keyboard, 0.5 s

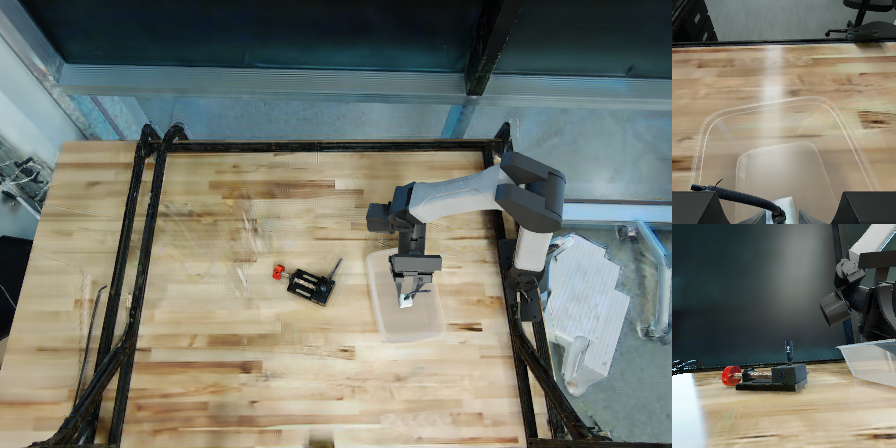R 166 1031 276, -2 56 -83, -100 1 3, 28. Camera 1071, 1 92 40, 100 -1 0

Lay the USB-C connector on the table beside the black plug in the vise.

> a2 s1 x1
